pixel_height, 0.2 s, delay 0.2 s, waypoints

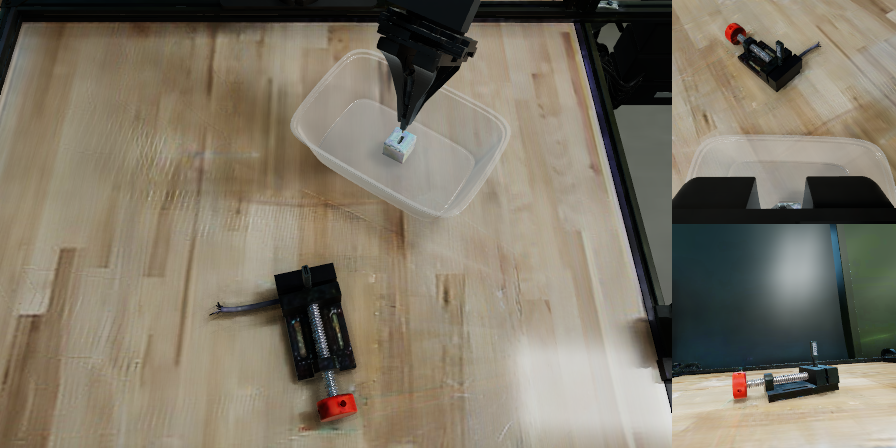R 76 500 382, -35 73 -59, -85 2 53, 5. Camera 584, 0 89 45, 100 0 0

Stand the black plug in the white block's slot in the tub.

R405116064499502502495
